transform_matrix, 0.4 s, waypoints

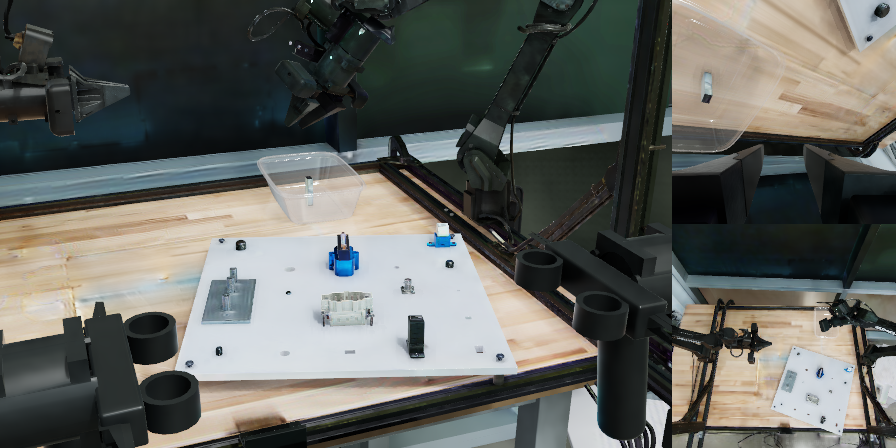R 258 -170 175, 52 -30 -80, 79 53 31, 33. Camera 629 1070 532, -31 -87 -38, -94 33 -1
matrix: -0.330 0.790 0.516 0.258 0.793 0.529 -0.302 -0.170 -0.512 0.310 -0.801 0.175; gripper: 0.033

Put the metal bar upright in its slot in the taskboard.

matrix: -0.159 0.970 0.184 0.220 0.972 0.186 -0.143 -0.229 -0.173 0.156 -0.972 0.113; gripper: 0.032
